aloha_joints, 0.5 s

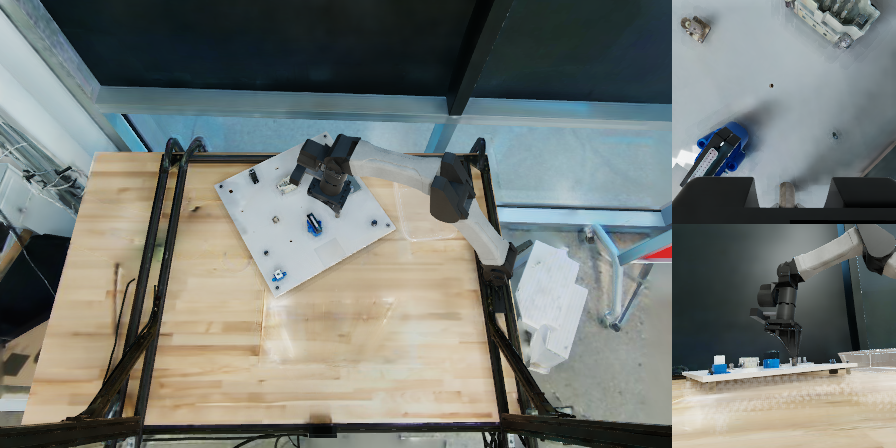R joints -24 135 122 -68 -6 -2, 418 -172 65, 18 3 -98, -37 -92 -10, 13. Camera 445 306 1058, -2 -40 -92, -100 0 2
[-0.427, 2.354, 2.129, -1.193, -0.105, -0.032, 0.18]

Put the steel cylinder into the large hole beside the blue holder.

[-0.380, 2.342, 2.038, -1.103, -0.008, 0.008, 0.00]
